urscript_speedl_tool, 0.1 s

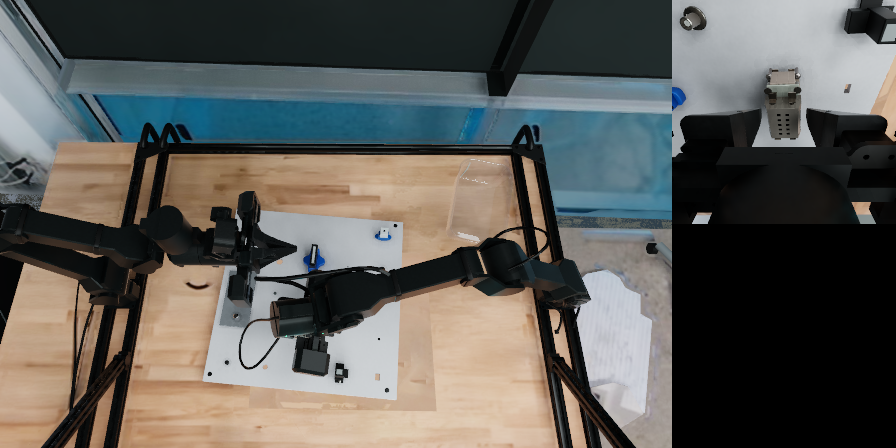R -50 947 217, -31 95 7, -14 3 -99, 45. Camera 1028, 0 91 42, 100 0 0

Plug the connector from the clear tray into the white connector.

speedl(in_tool([0.000, 0.000, 0.000, 0.00, 0.00, 0.00]), a=5)
rq_move(102)
